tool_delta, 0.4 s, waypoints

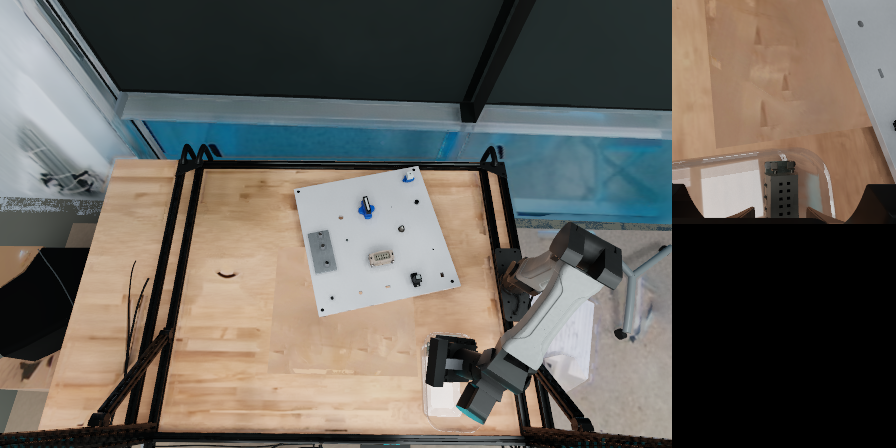R 268 988 119, -44 84 32, 15 -28 95, 45. Camera 1047, 0 91 42, 100 0 0

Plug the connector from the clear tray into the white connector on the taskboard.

R493503517498501501502
